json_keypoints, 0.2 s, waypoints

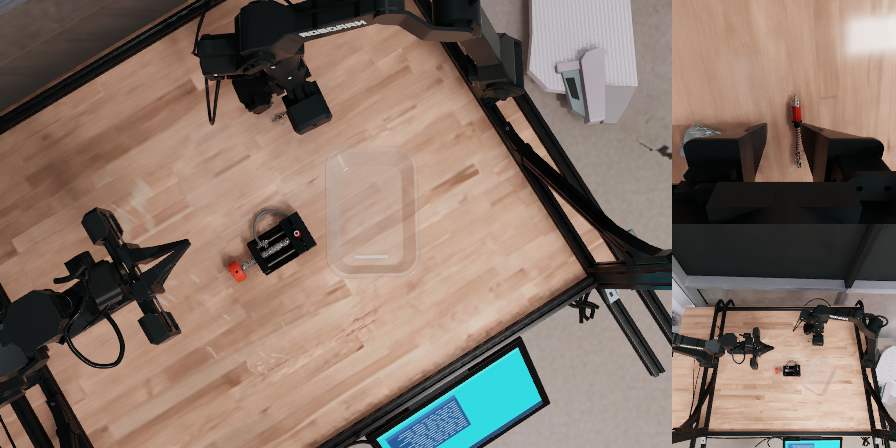R 284 -152 49, -12 10 -99, 12 99 9, 30. Camera 400 152 1180, -4 -7 -100, -86 52 0
{"arm": {"points": [298.1, -164.7, 167.6, 280.8, -177.2, 46.9, 286.8, -127.5, 51.3]}}

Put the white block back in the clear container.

{"arm": {"points": [274.1, -171.7, 176.1, 272.8, -192.5, 54.3, 283.8, -134.7, 58.6]}}
